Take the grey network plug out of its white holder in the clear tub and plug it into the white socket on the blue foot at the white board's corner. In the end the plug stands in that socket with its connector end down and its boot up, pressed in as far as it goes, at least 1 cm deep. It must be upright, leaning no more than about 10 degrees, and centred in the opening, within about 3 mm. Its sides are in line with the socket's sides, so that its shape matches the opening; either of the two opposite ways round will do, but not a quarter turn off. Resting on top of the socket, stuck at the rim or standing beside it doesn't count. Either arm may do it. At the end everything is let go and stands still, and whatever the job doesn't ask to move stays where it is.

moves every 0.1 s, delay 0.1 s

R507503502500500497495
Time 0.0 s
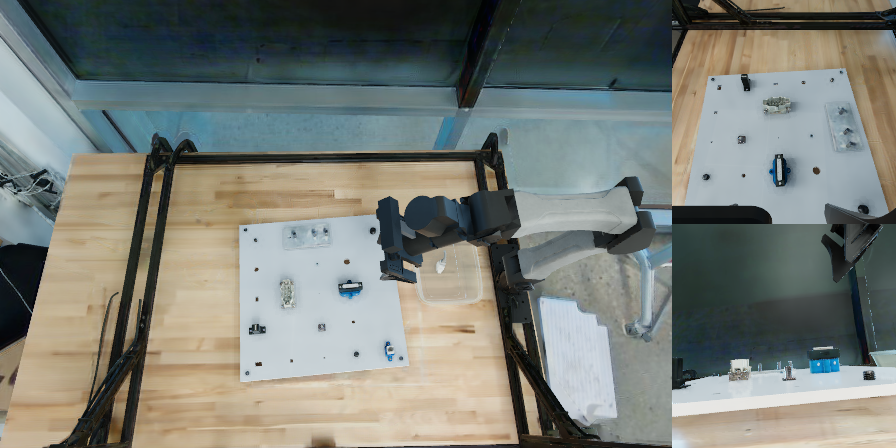C566 R524712322427568496497503600075

R513506504500501494495
R529514507500502487487
R545522511500503480492
R563533516500505471482
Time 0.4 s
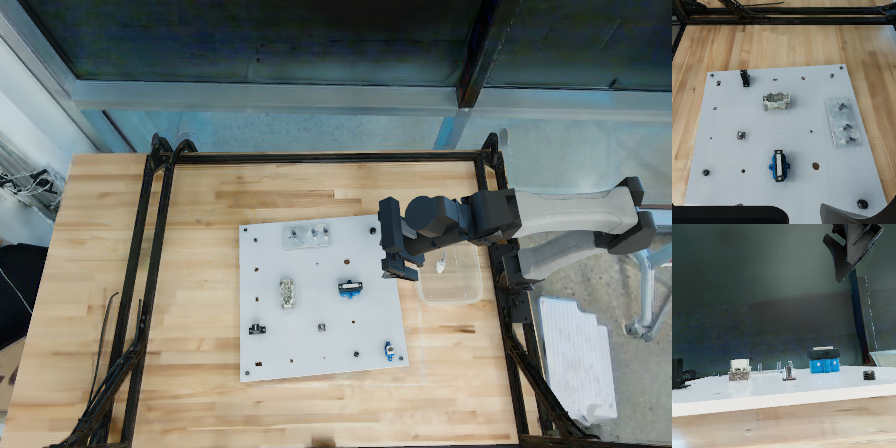C566 R527713323430571497498503600061

R576541519500505465493
R579546517500504463487
R579549515500503463500
R572548510500502467495
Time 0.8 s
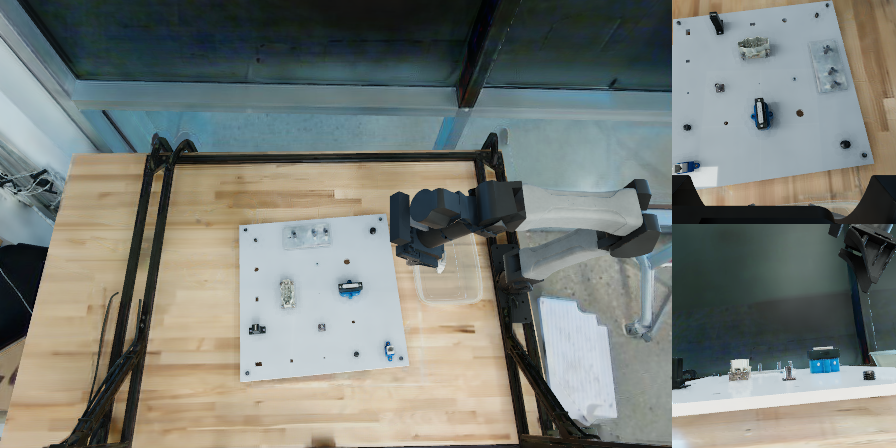C566 R542721329448586502506502600045

R563543508500501471500
R549532506500500478500
R538524505500500483500
R527517503500500487500
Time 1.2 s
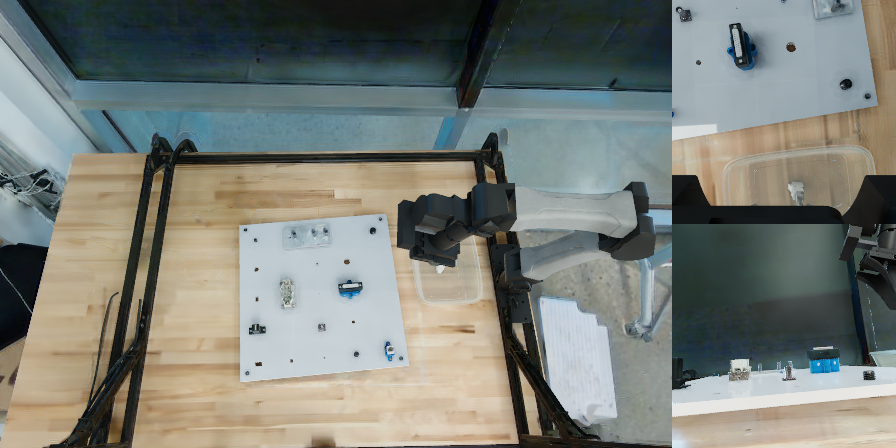C566 R556730332468595502508501600042

R522513502500499490500
R518511501500499491500
R518511501500500492500
R518511501500500492500
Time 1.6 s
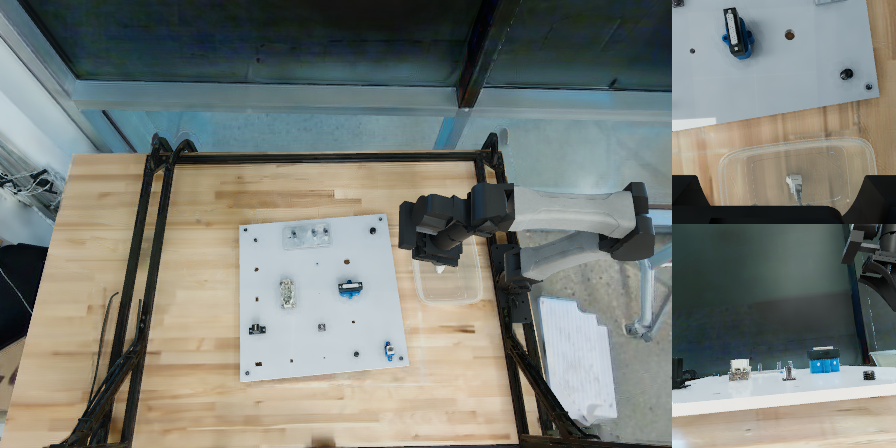C566 R558731332471596502508500600042

R517511501500500492500
R515508501500500493500
R509504501500500496500
R504502501
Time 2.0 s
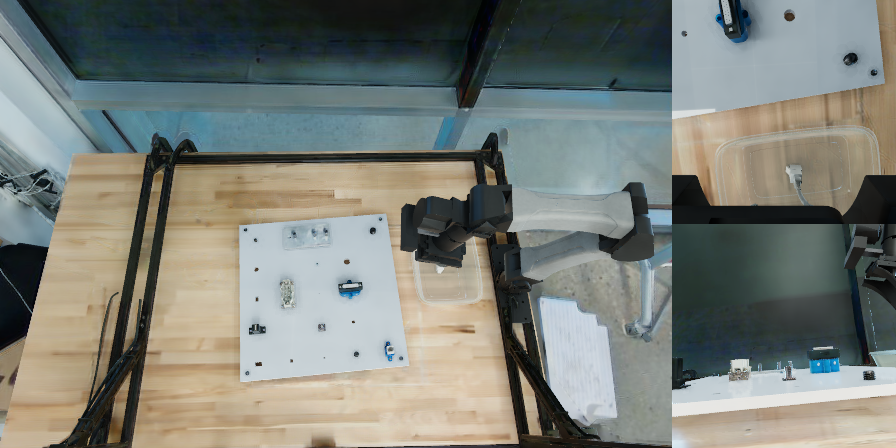C566 R562734332476597502508500600042

R502501501
hold
hold
hold
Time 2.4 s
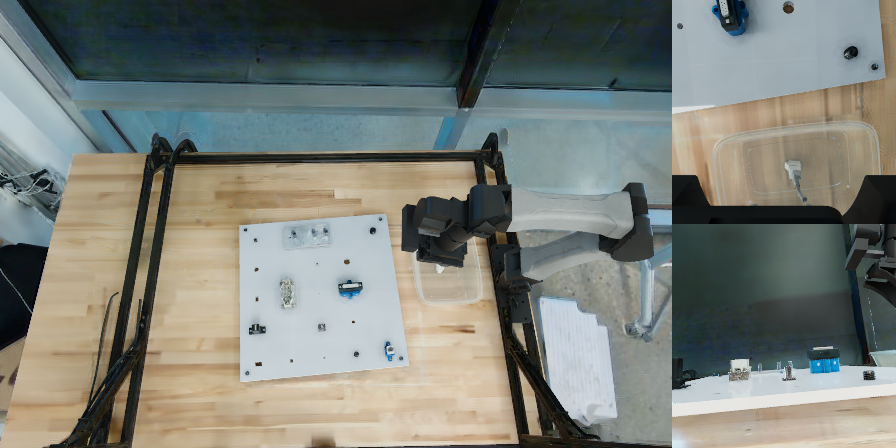C566 R563734333478598502508500600042

R502501502500501500500
R506501504500503500500
R511508508500505500500
R515513510500507500500
R513526509500506501495
R506535507500504502495
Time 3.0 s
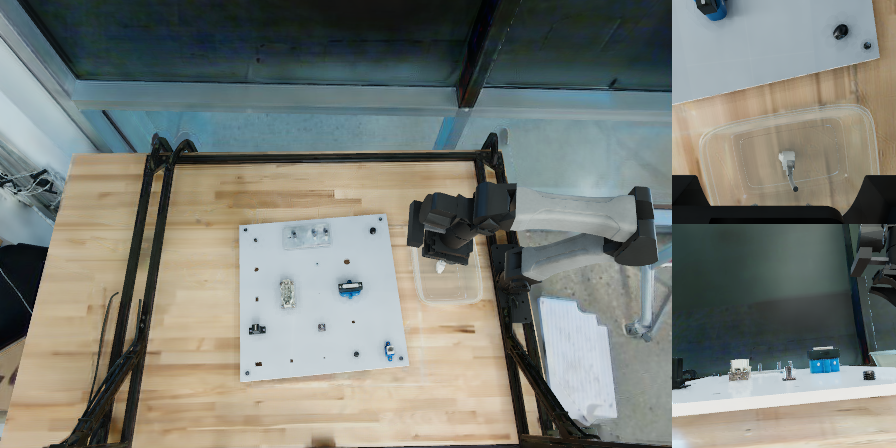C566 R567736335480598503513500599042

R496538505501502504492
R488536505501501506500
R482529505502500508494
R480524505502500508500
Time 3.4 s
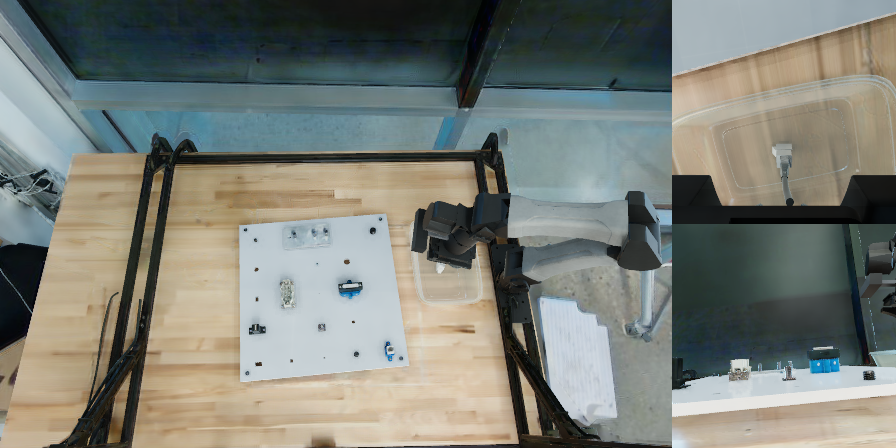C566 R574750335485599502518500598033

R480518504502500508500
R482514504501500507500
R485508503501500505500
R486504503501500504500
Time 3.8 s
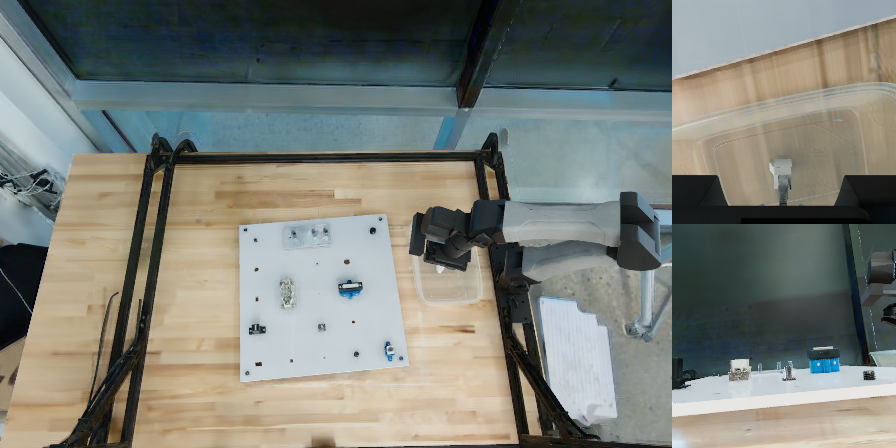C566 R572756336482598503518500598029

R488502502500500504500
R490502502500500503500
R491502501
R491502501
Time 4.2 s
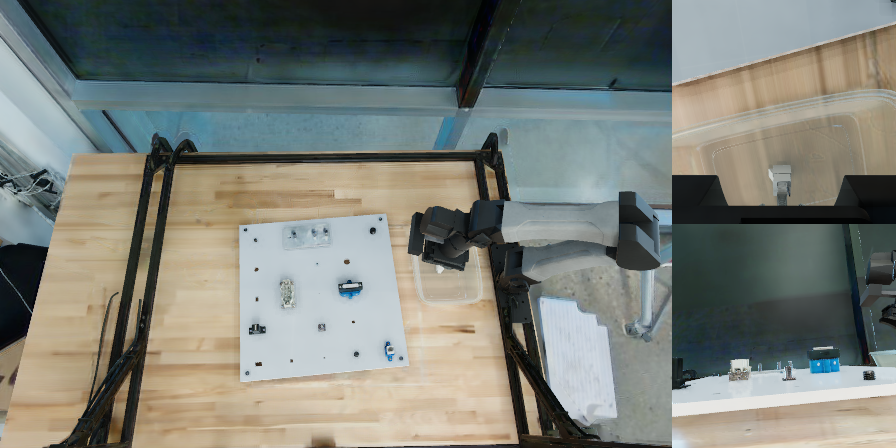C566 R571756336480598504518500598029

R493502500
R495501500
R497500500
hold
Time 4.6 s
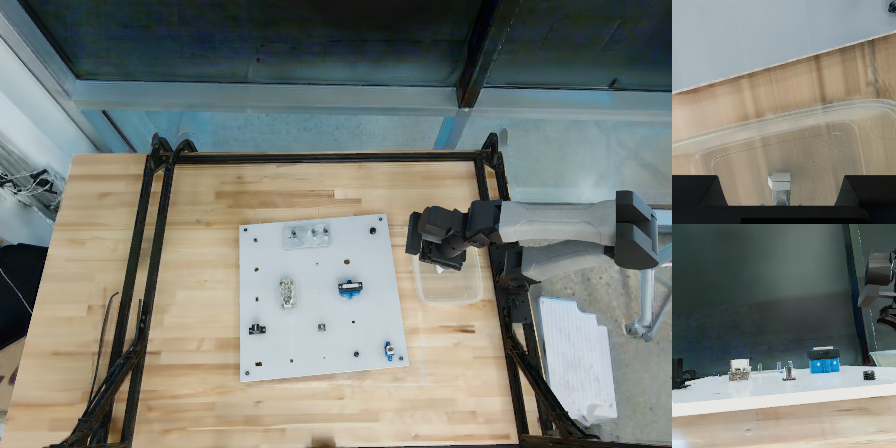C566 R569757337478597504518500598029

hold
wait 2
R500500499500500500494
R500500499500500500494
R500500499500500500490
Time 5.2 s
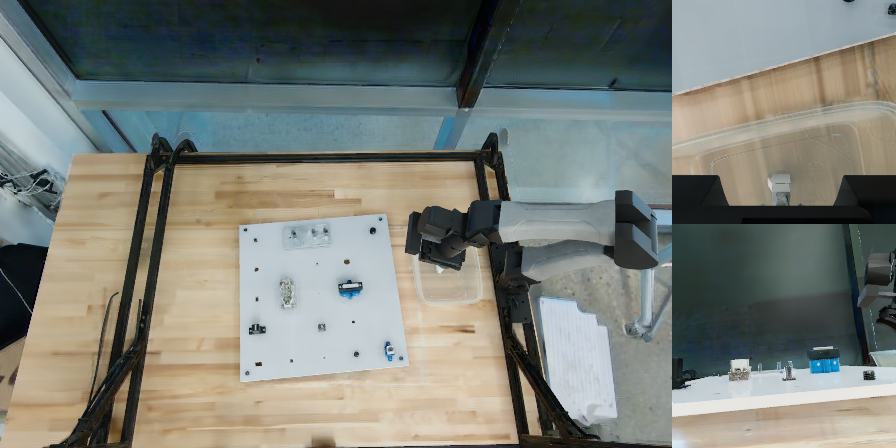C566 R569757337478597504518500598025

hold
hold
hold
hold
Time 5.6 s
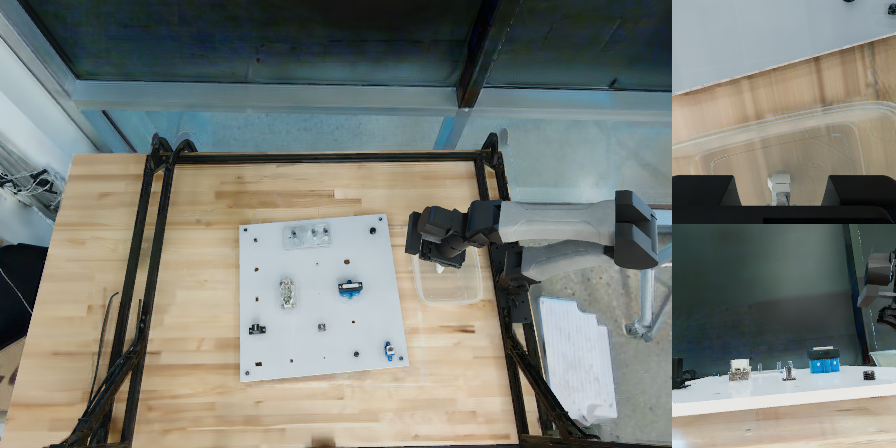C566 R569757337478597504518500598020

R500500500500500500494
R501500500500500500494
hold
hold
hold
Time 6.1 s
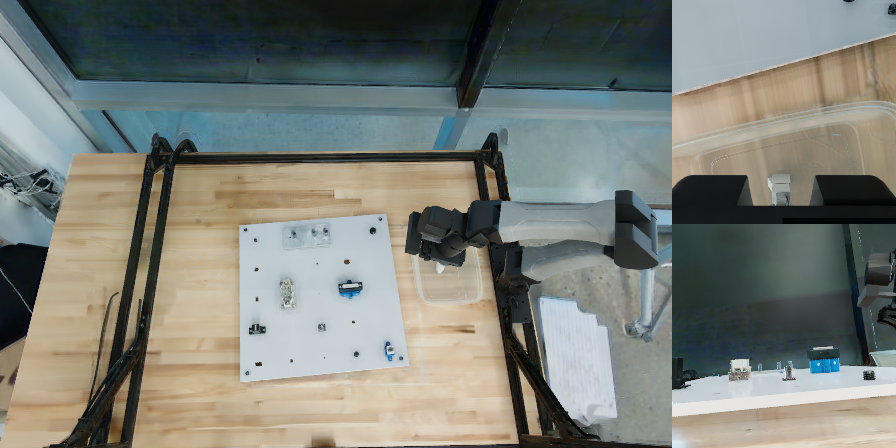C566 R569757337478597504518500598011

hold
R501500500500500500488
R500500500500500500488
R500499500500500500493
R500499500500500500493
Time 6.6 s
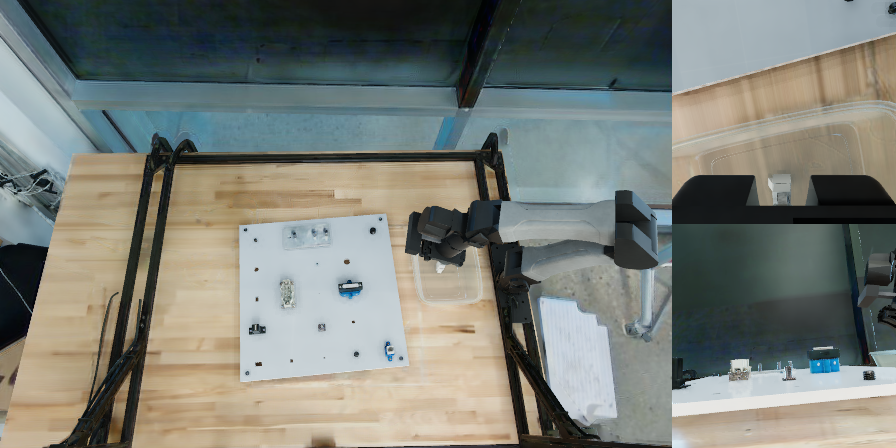C566 R569757337478597504518500598007

R500499500500500500493
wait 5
R500498500
R500497500
R500497500
R500496500
R500495500
R500493500
R500492500
R499491500
R498489500
R496490501
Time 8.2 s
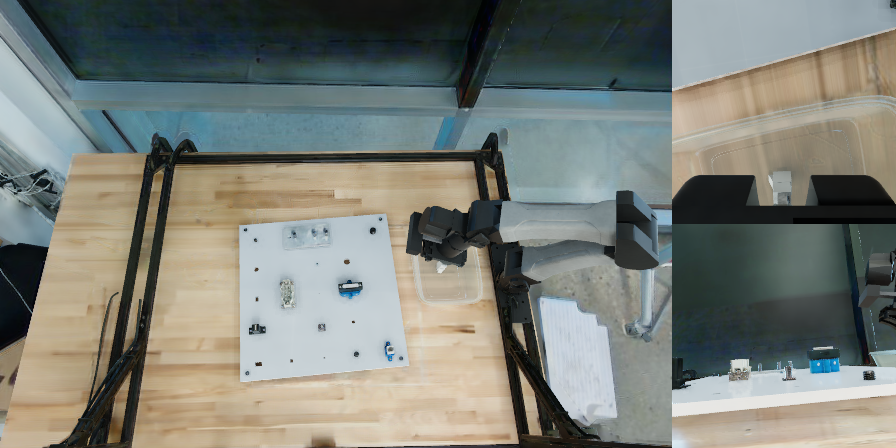C566 R570757337479598504518500598007

R496490501
R496492501
R496493501
R496493501
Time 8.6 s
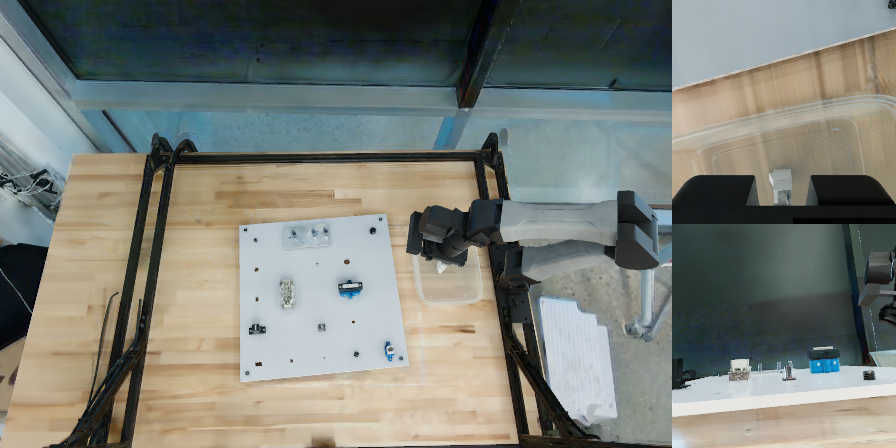C566 R570756337479598504518500598007

R495493501
R496494501
R498496501
hold
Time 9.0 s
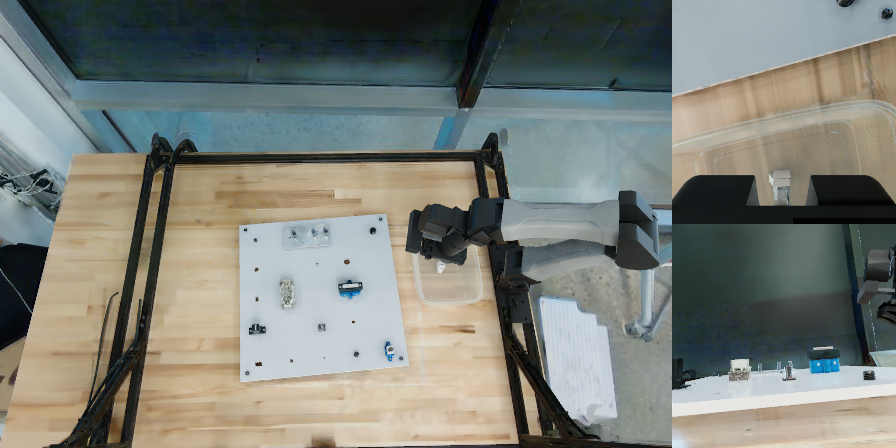C566 R569754337478597504518500598007

hold
hold
hold
hold
